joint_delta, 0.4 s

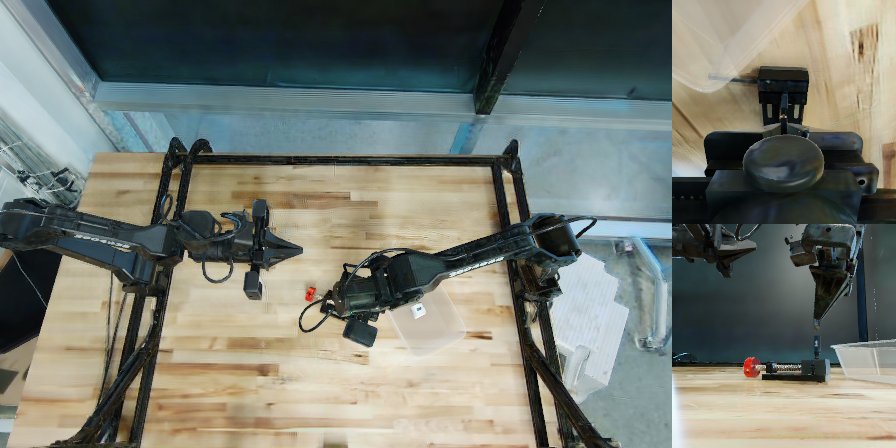R joints 13 109 88 -53 10 30, 413 65 109, 29 -11 -95, 32 95 -1, 6. Camera 460 305 1026, 1 -42 -91, -100 -2 0

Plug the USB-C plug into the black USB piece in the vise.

R501501491510501503494
